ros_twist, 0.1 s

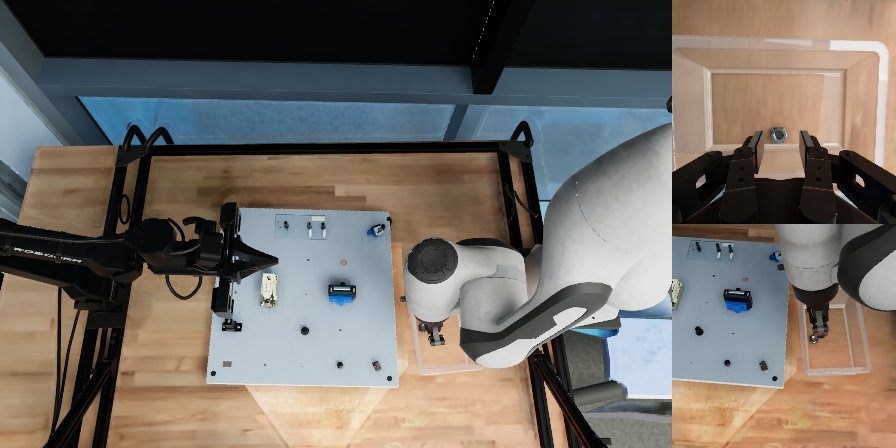R 251 78 78, -17 4 -99, -10 99 6, 33. Camera 449 299 1080, -1 -39 -92, -100 0 1

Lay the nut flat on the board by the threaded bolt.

twist: {linear: {x: -0.005, y: 0.000, z: -0.032}, angular: {x: 0.02, y: -0.02, z: -0.02}}
gripper: {position: 0.033}
